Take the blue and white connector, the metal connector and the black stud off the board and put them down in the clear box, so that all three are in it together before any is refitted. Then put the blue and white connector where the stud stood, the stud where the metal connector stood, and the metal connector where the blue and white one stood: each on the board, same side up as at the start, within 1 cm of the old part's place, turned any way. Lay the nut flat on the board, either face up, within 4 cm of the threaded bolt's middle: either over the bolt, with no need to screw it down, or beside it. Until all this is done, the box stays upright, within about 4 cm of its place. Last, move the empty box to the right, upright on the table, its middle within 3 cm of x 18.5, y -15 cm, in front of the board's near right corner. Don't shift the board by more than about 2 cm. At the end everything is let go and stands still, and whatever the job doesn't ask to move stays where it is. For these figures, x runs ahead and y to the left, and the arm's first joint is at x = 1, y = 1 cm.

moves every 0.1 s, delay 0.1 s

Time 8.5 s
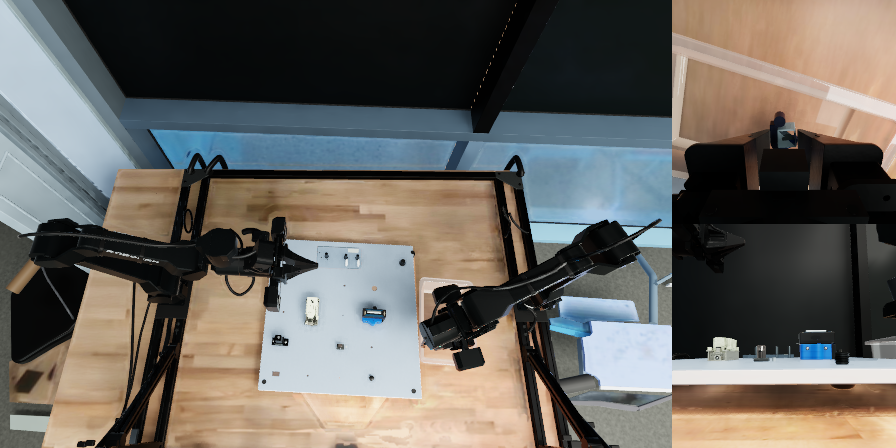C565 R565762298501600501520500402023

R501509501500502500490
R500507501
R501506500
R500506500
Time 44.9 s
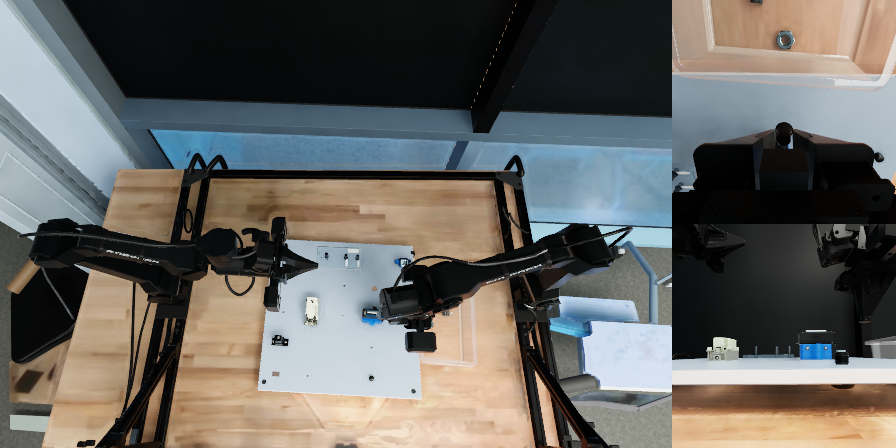C565 R536746304487599500498500400015

R470498486500498500490
R470498486500497500490
R469499486500497500490
R469501486
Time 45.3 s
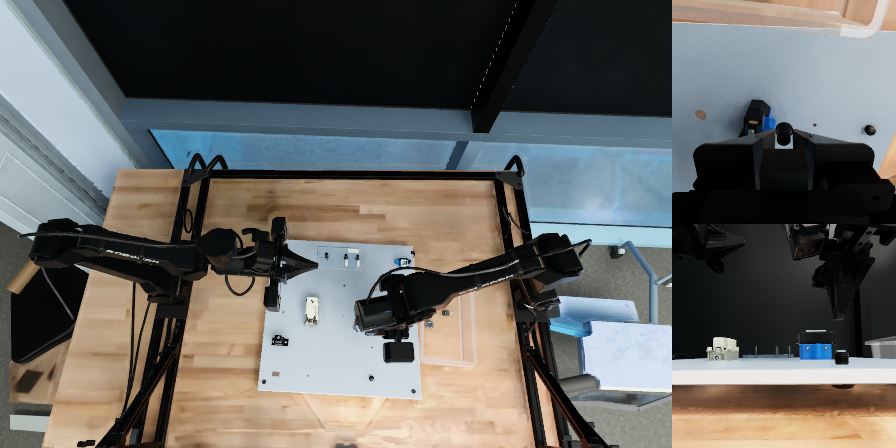C565 R523746299488599500501500400015

R470502487500498500490
R470503486500497500490
R470505486
R471509488500498500490
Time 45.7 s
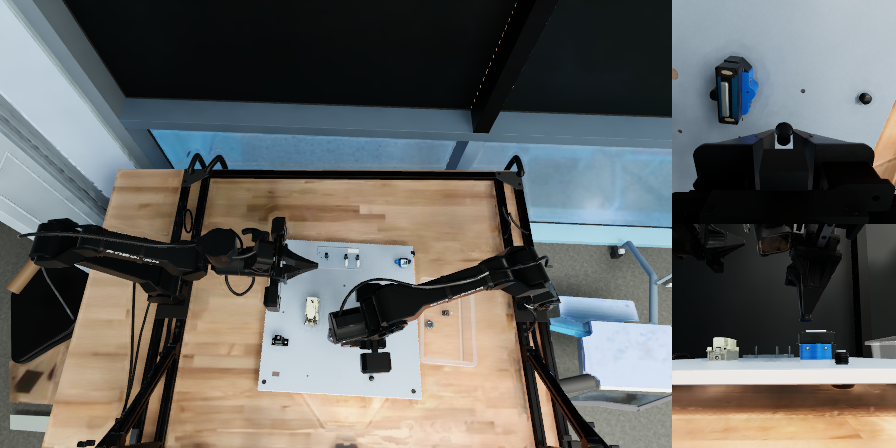C565 R511747294488599500504500400015

R475510490500498501490
R483508493
R488509495
R491512496
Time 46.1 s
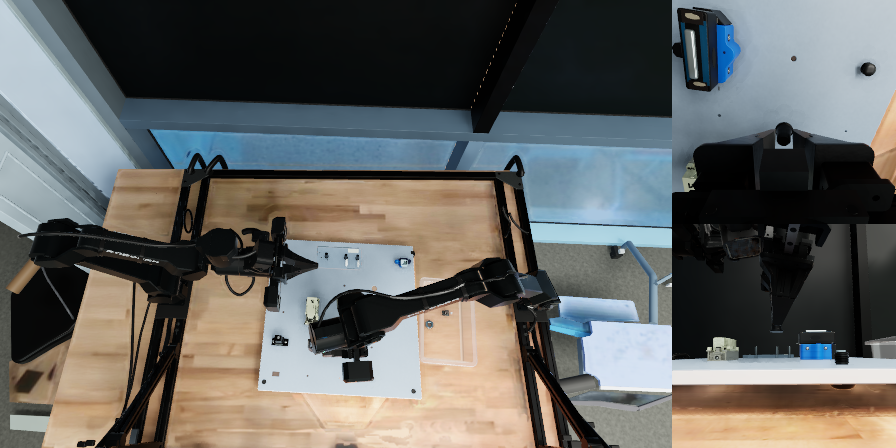C565 R502751290488599500507501400015

R493512497500499500490
R494510498
R495507499
R496505498
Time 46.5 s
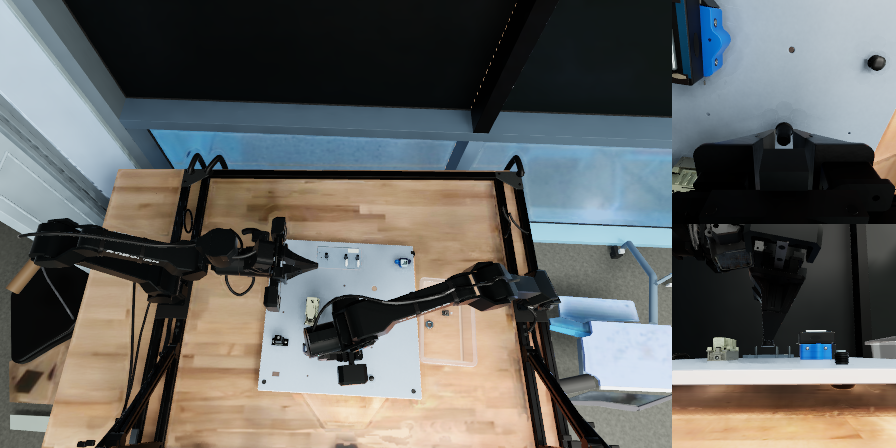C565 R500756289488599500507501400015

R498506499
R499506499
R499507500
R499506500
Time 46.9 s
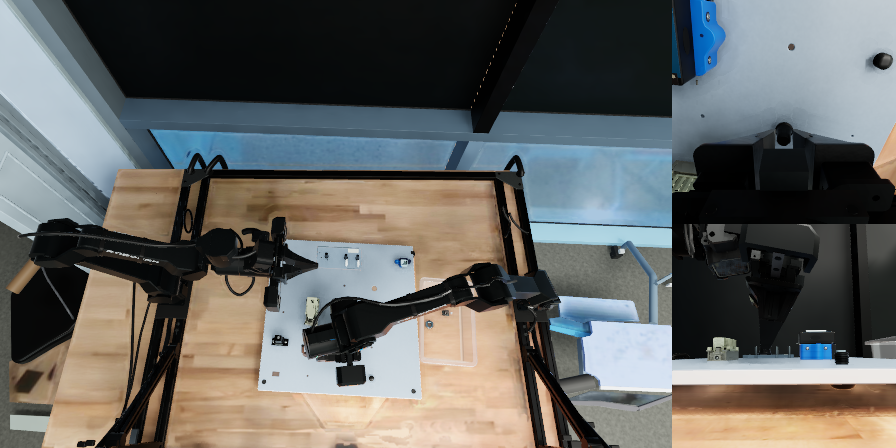C565 R499758289488599500508501400015

R499503500
hold
hold
hold
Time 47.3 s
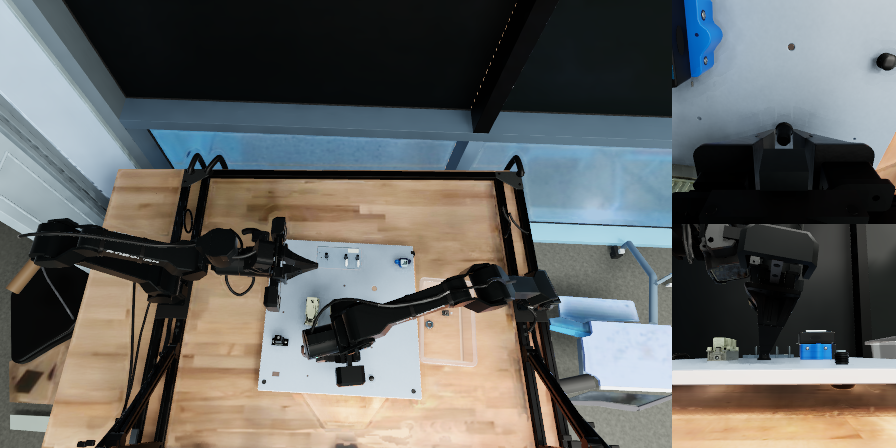C565 R499760289488599500508501400015

hold
hold
R500500500500500500514
R500501500500500500510
R500500501500500500507
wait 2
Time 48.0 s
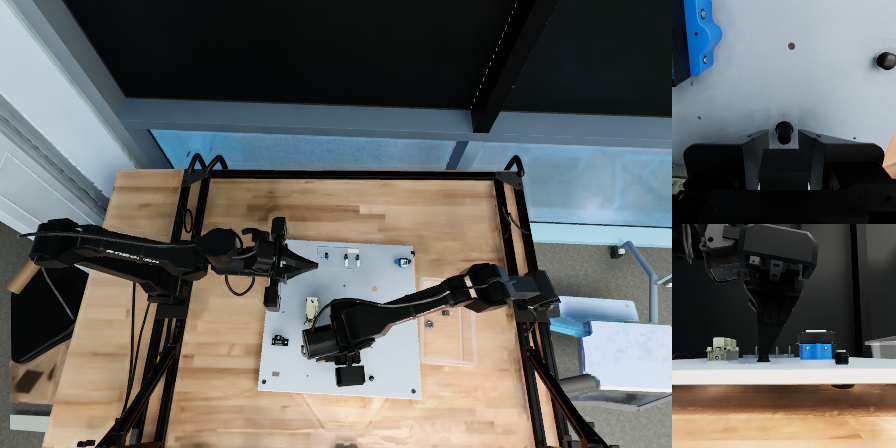C565 R499760289488599500508501400024

hold
R502492501
R504484500
R510475503
R515472506500502500500
R523478509
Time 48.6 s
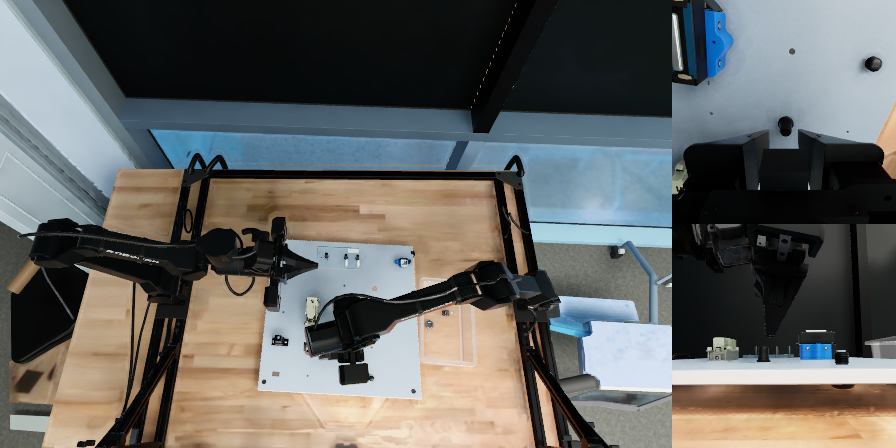C565 R502753290488599500508501400024

R528484511499502499500
R531492513
R531495513500503499500
R532498513
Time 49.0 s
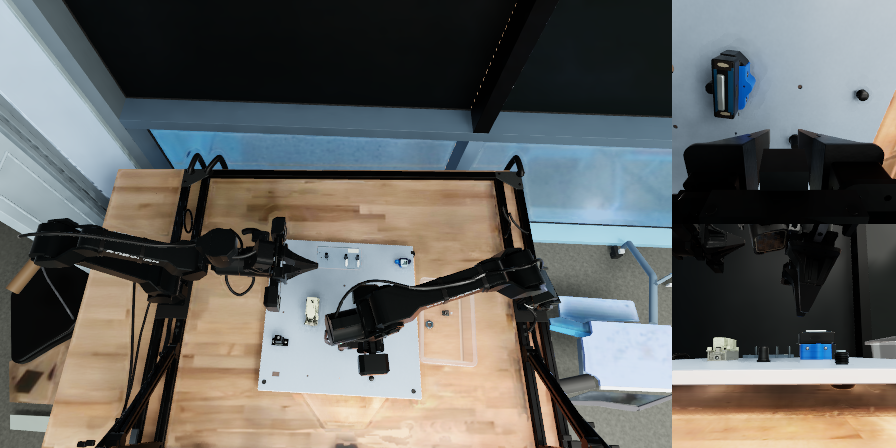C565 R513746294489599500505500400024

R532500514500502500500
R532502514499502500500
R531503514499502500500
R531503513500502499500
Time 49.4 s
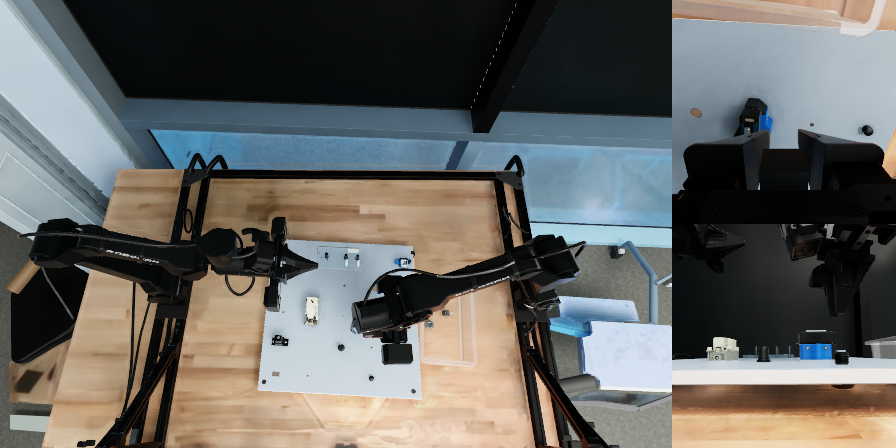C565 R526746299489599500501500400024

R532504513500502499500
R532504514500502500500
R531504513499502500500
R531504513499502500500
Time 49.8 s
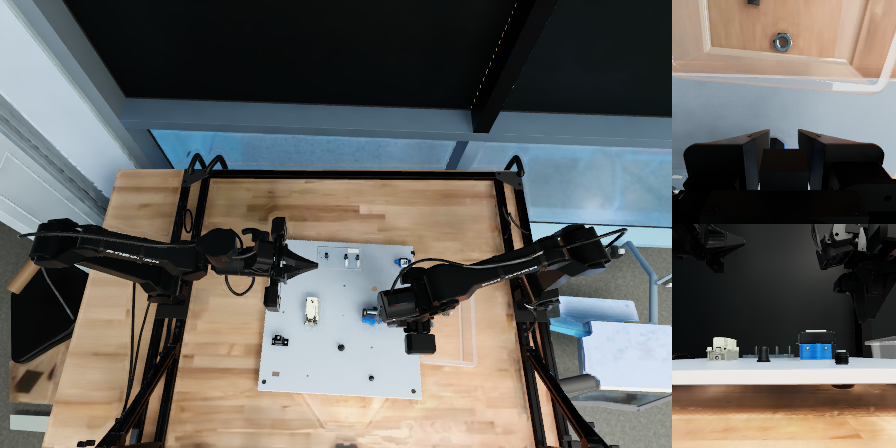C565 R539747304490599500499500400024

R531504514500502500500
R532504514500502499500
R531504514500502500500
R531505513499502500500
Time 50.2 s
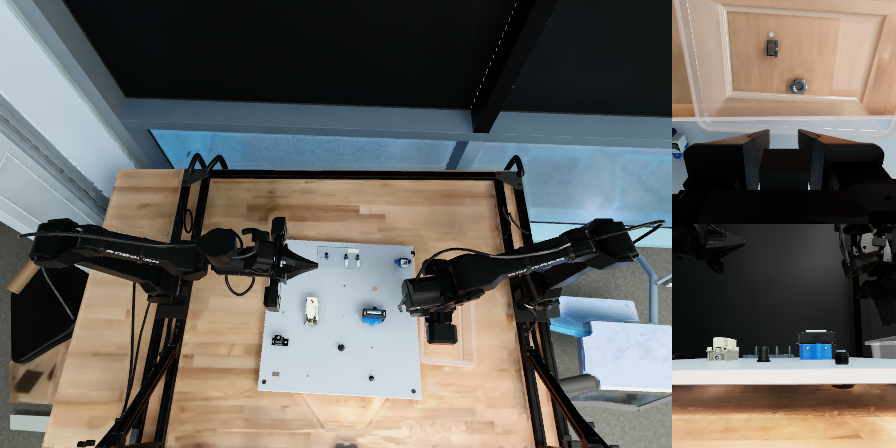C565 R552748309490600499496499400024

R530507513
R518504508500501500500
R515506506500501499500
R514507506
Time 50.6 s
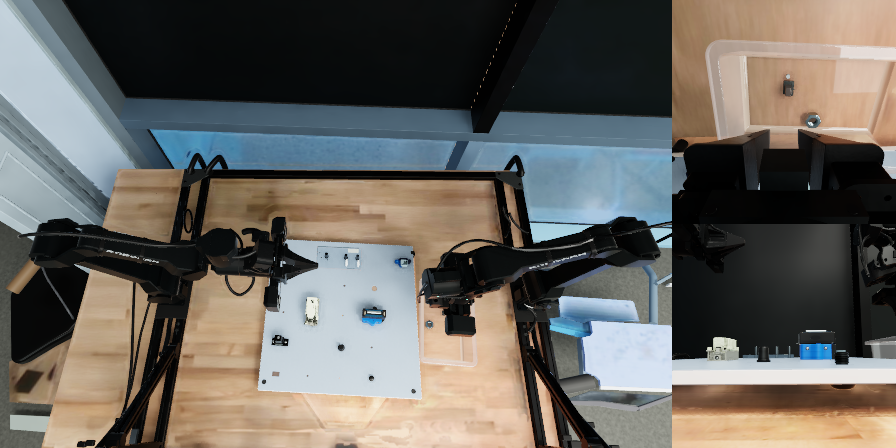C565 R562750313491600499494498400024

R514508506500502500500
R511507504
R506504503
R503505502
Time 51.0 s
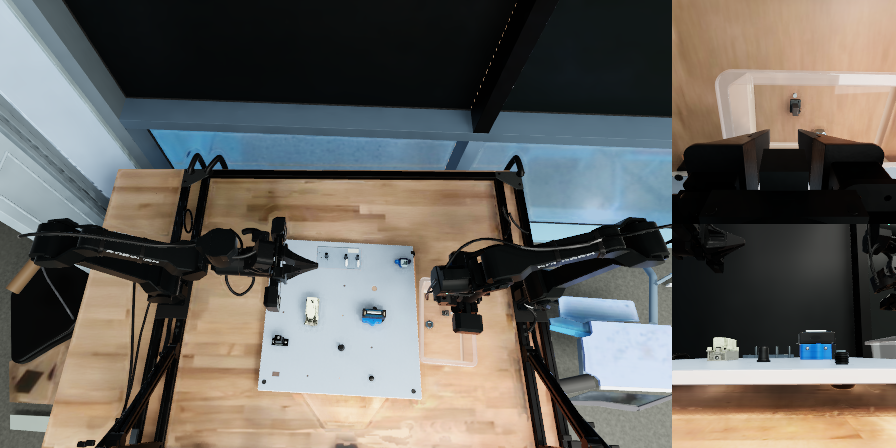C565 R567753315491600499492498400024

R502506501
R503506501
R502505501499501500500
R502506501
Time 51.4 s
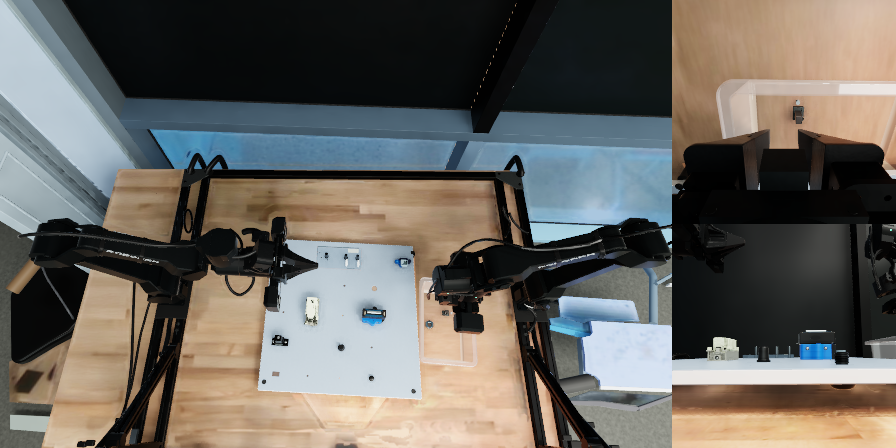C565 R568755316491600499491498400024

R502505501
R502505501
R501503501
hold
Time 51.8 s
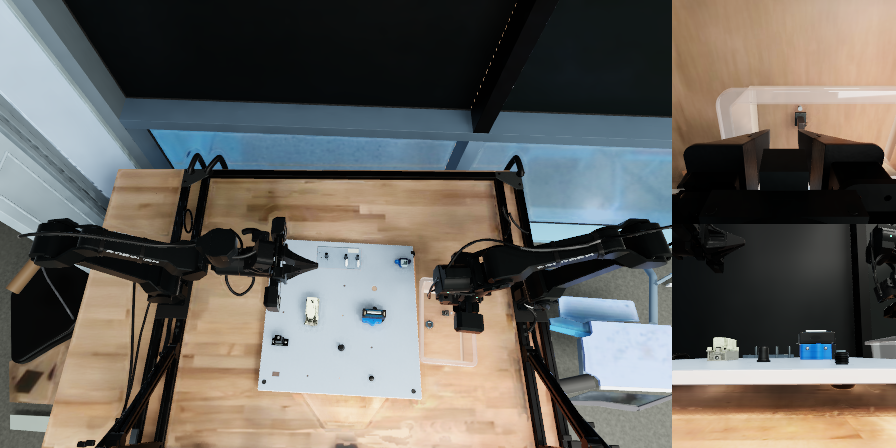C565 R569757316491600499491498400024

hold
hold
R496503493501500496500
R493507487502500493500
R492513486502500493500
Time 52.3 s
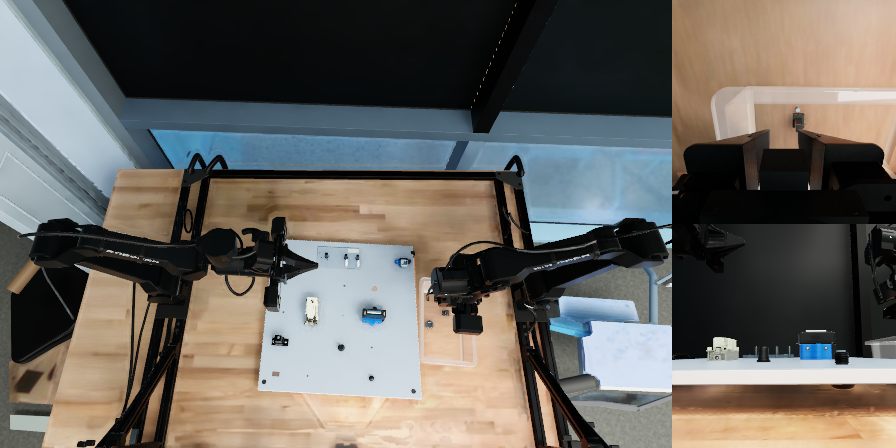C565 R568758314494600499492498400024

R493518489501500493500
R495518494500499496500
R497516498
R500511500
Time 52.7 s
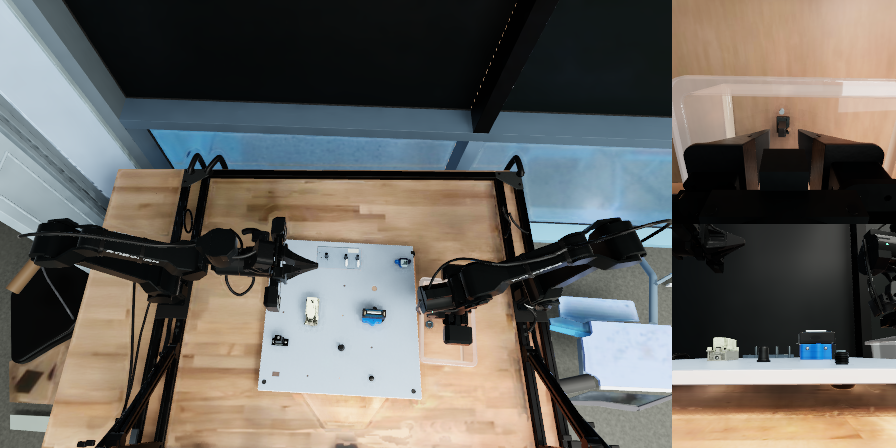C565 R566764311501600500492501400024

R500507500
R500504500500500500477
R500502500501500500477
R500500499500500500488
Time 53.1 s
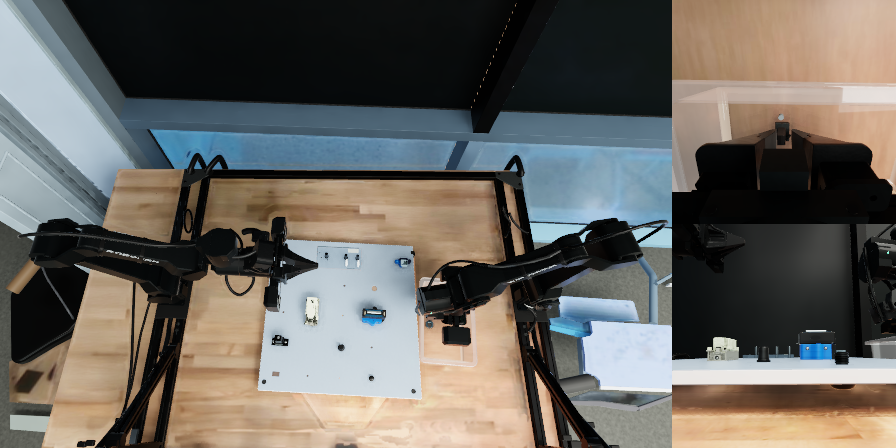C565 R566767311501600500492500400012

R500500499500500500490
R500500500500500500490
R500500500500500500490
R500495500
R500489500
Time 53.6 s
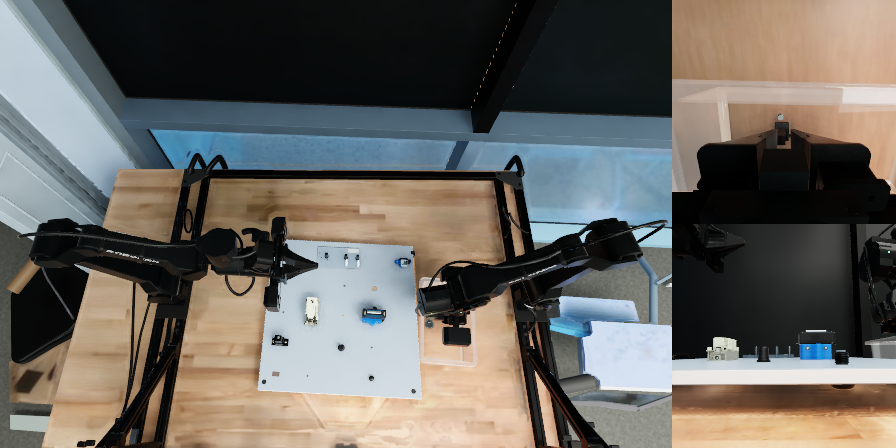C565 R566767311501600501492501400011

R499478500
R501472501
R500468500
R501468500
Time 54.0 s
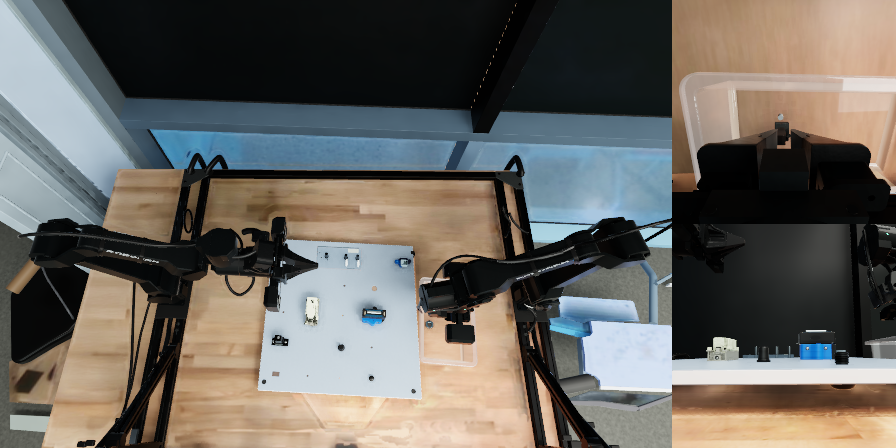C565 R566758311501600501492501400011

R500480500
R500493500
hold
hold
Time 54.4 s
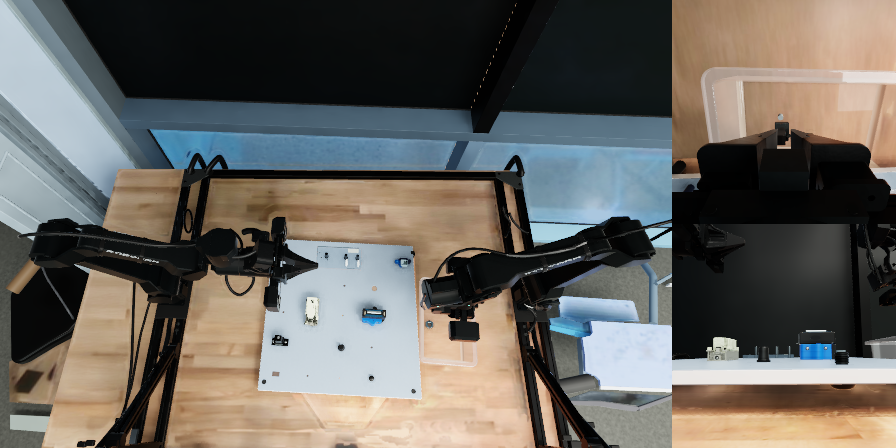C565 R566751311501600501492501400011

hold
R495499493500498500490
R491497487500496500490
R485495479500494500490
R481494474500494500490
R480494472500494500490
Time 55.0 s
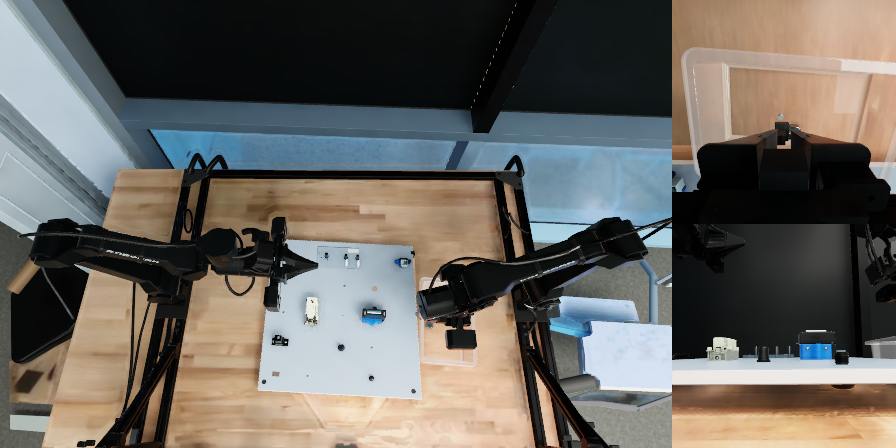C565 R562750305501600501498501400011

R480494473500494500490
R480494473500494500490
R480494472500494500490
R480494472500495500490
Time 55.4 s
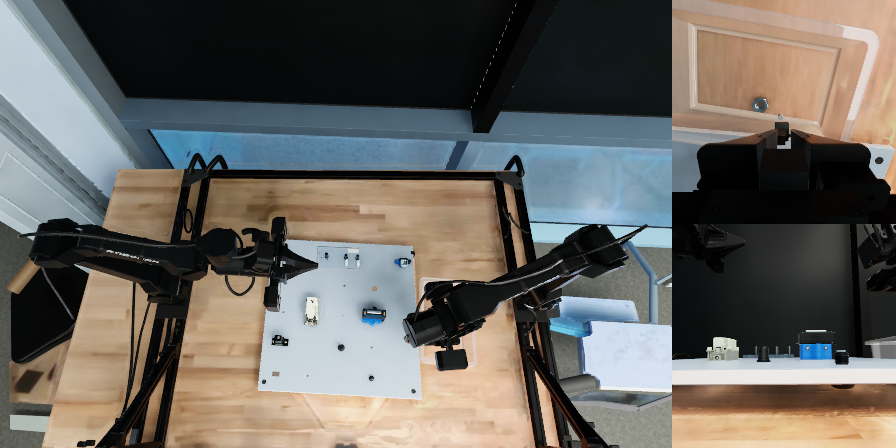C565 R553748295501600501507501400011

R481494473500495500490
R480495473500494500490
R480497472500494500490
R480500472500494500490
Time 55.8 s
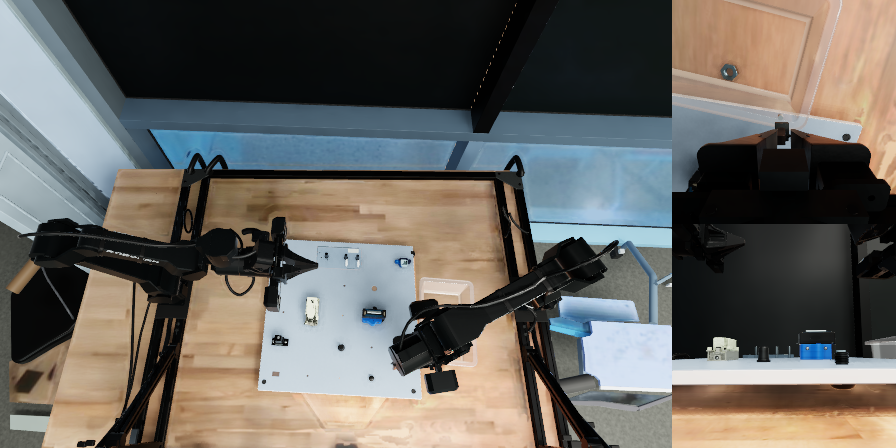C565 R545746284501600501514501401011

R480502472500494500490
R482507474500494500490
R484511478500494500490
R489510485500496500490
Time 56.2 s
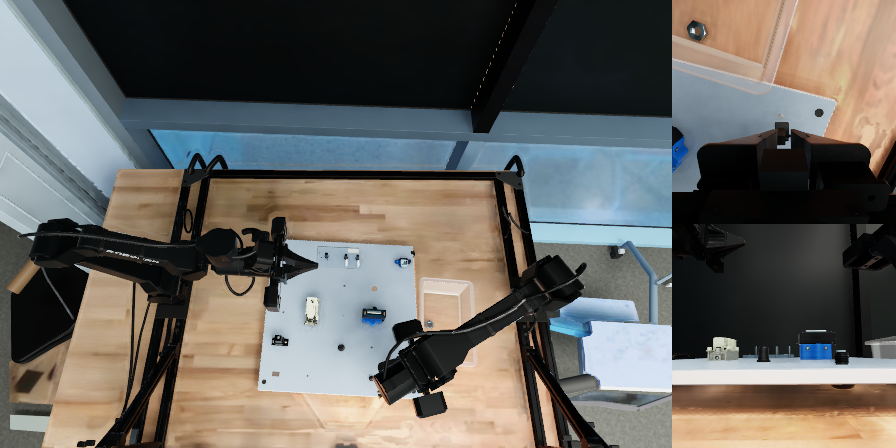C565 R538749274502600502522501403011

R493511491
R496513495
R497514496
R497511496
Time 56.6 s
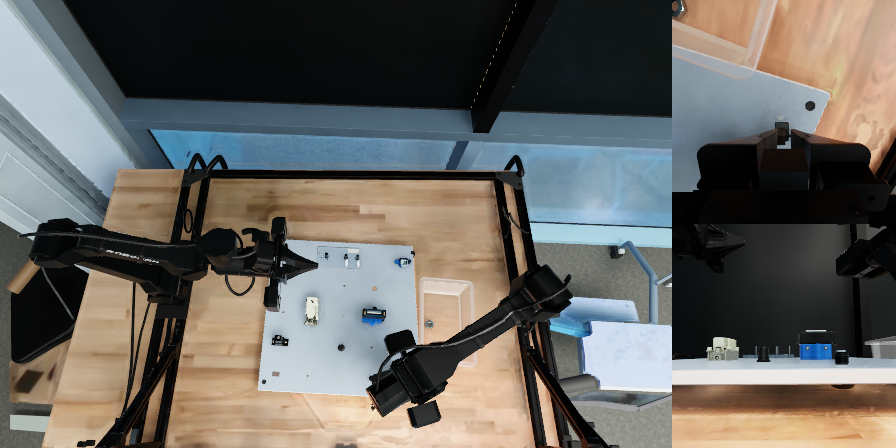C565 R535753270502600501526501403011

R497509497500499500490
R498507499
R499507499
R500507500
